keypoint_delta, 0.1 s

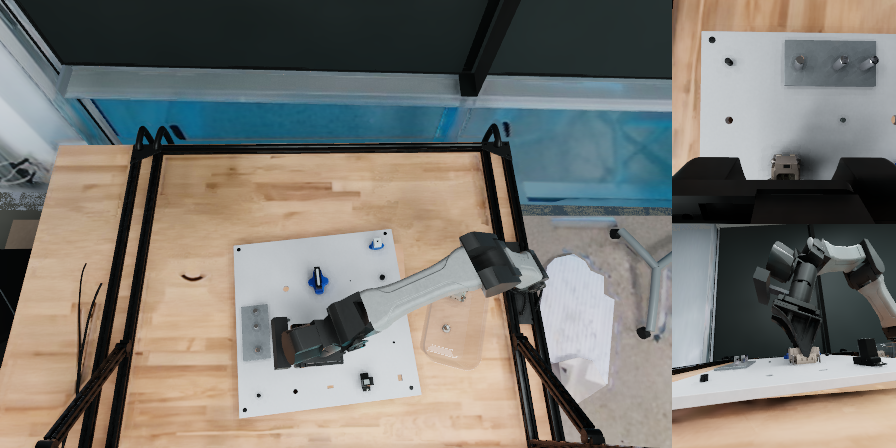R -4 1000 148, -34 94 -4, -13 0 99, 31. Camera 1057, 1 92 40, 100 -1 0

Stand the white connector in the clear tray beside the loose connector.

R518469504499501514503500494
